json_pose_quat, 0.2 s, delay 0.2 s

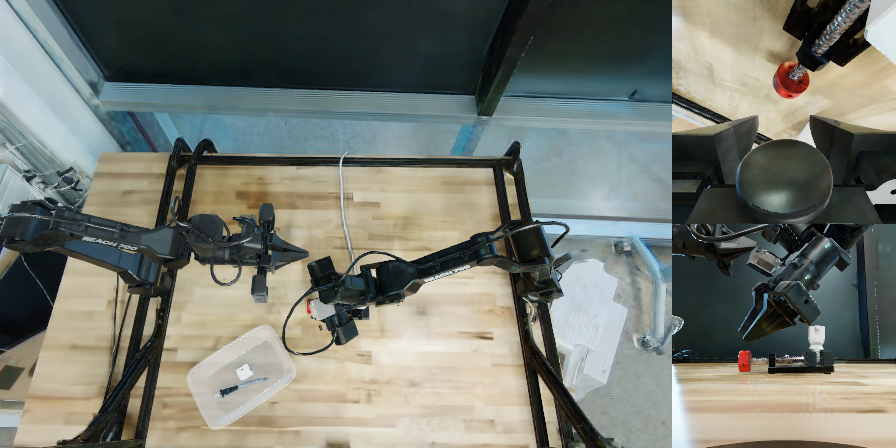R 530 59 68, 68 -1 -73, -36 87 -35, 48. Camera 472 295 1025, 1 -42 -91, -100 -2 0
{"arm": {"position": [0.530, 0.059, 0.068], "rotation": [0.353, -0.239, 0.899, -0.098], "gripper": 0.048}}

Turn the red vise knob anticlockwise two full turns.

{"arm": {"position": [0.528, 0.050, 0.058], "rotation": [0.353, -0.237, 0.900, -0.100], "gripper": 0.049}}
